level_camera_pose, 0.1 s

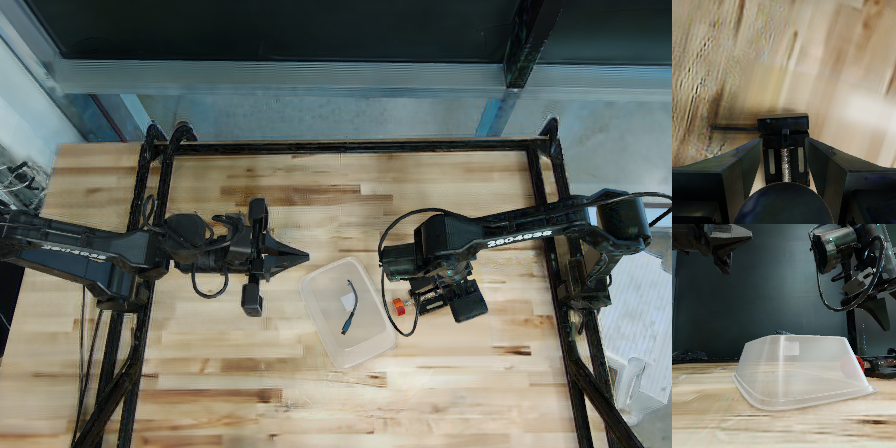R 220 947 308, 29 95 9, 28 1 -96, 37. Camera 1043, -2 91 41, 100 2 0
R555737327529595509528501404037

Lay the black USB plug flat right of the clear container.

R556737327530595509529500404036
